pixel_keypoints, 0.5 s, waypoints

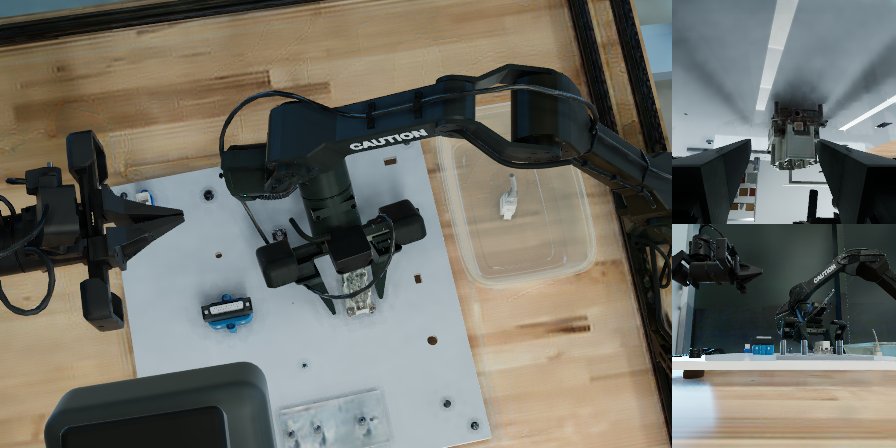R 21 83 1251, 23 86 46, 94 -31 11, 53. Camera 1271, 0 -29 -96

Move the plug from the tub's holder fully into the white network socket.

R499461478487607487553583481
